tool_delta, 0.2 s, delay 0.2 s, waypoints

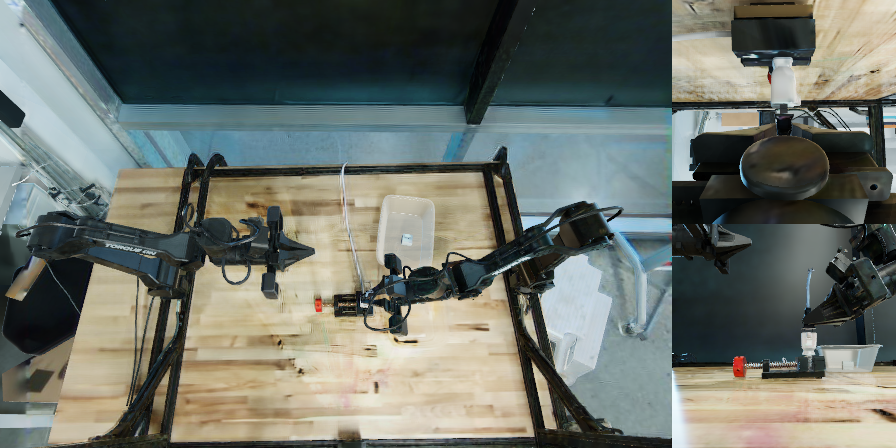R 62 936 244, -90 44 -2, 1 -1 -100, 12. Camera 1034, -1 90 43, 100 1 0

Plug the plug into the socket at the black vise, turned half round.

R508500504499500500488
